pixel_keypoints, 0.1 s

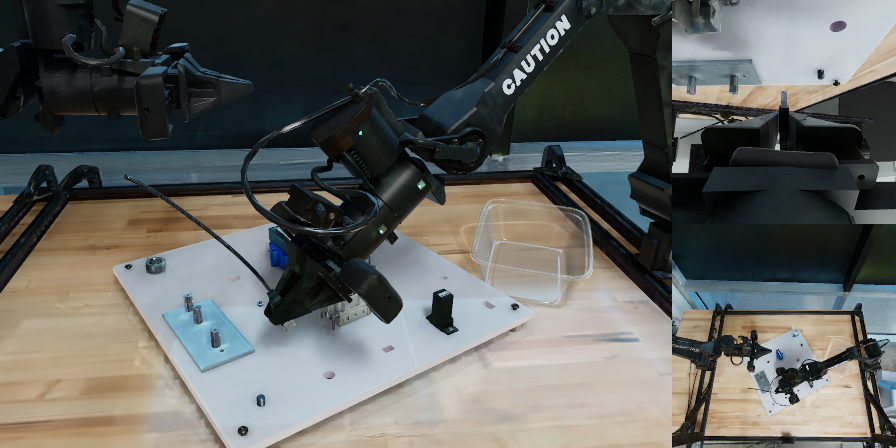R -56 86 582, -69 71 -11, 51 38 -77, 7. Camera 428, 0 -90 -44

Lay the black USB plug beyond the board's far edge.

R507508488420636490430652496
